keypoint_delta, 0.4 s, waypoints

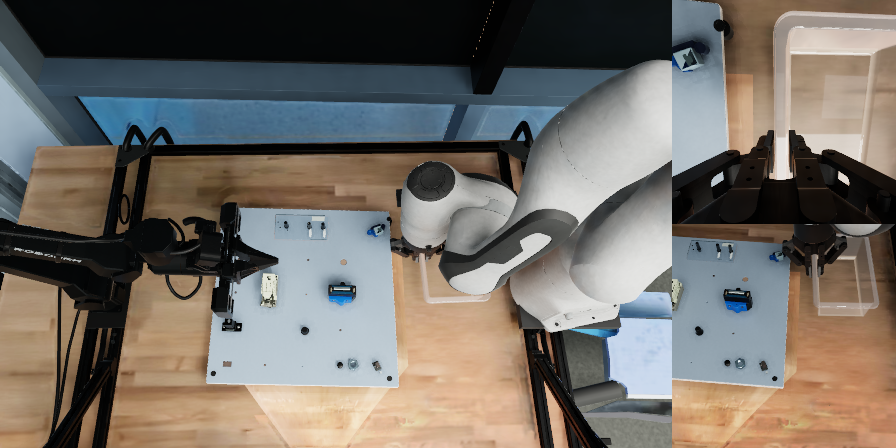R 186 998 357, 12 99 0, 99 -12 5, 12. Camera 1080, 1 92 39, 100 -1 0

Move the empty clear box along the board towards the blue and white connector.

R511500559510498503486502501
